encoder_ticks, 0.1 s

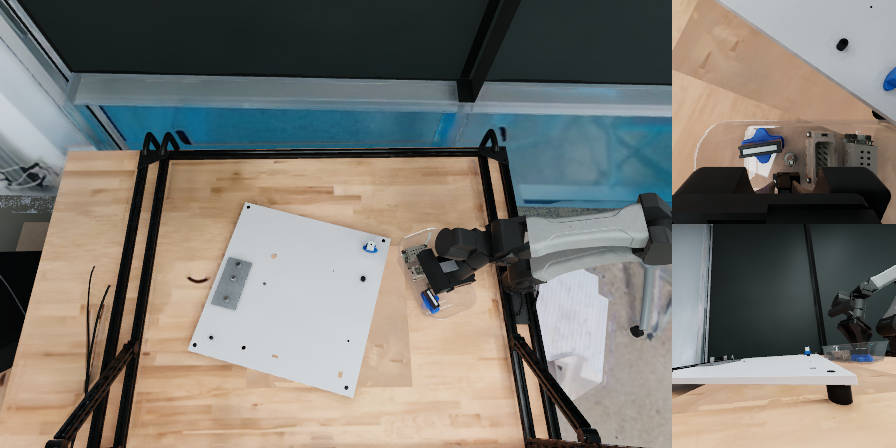R joints -3 53 28 -41 -10 -22, 173 4 39, 41 16 -90, 35 -93 0, 21. Camera 447 301 1057, -1 -40 -92, -100 1 1
2010,2657,2371,1582,1932,1798,21

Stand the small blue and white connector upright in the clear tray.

1981,2656,2478,1465,1920,1769,22
